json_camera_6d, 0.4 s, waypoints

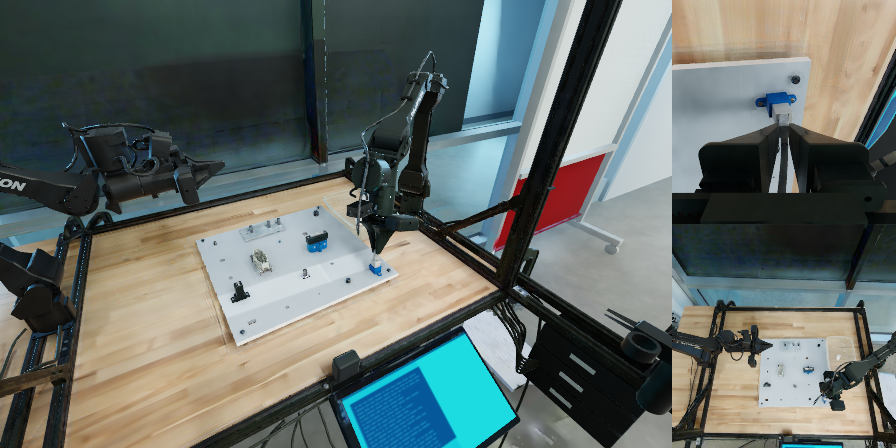R 94 56 751, -7 98 19, 53 20 -82, 8. Camera 536, 0 -85 -53
{"arm": {"position": [0.094, 0.056, 0.751], "rotation": [0.843, -0.041, 0.537, 0.533, 0.199, -0.822], "gripper": 0.008}}

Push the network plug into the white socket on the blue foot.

{"arm": {"position": [0.094, 0.061, 0.747], "rotation": [0.859, -0.202, 0.471, 0.512, 0.390, -0.766], "gripper": 0.000}}
